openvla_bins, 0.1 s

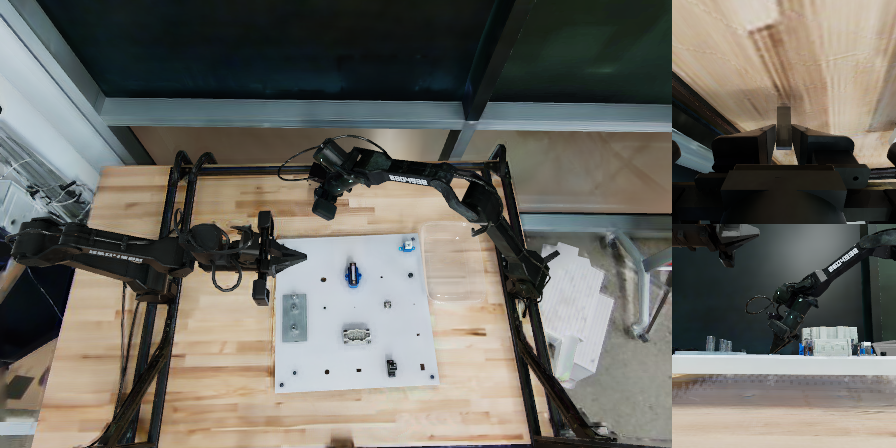R -48 -84 1157, -53 22 82, -26 88 -40, 16. Camera 1059, 0 -42 -91

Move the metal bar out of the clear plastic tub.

128 129 130 128 128 128 0
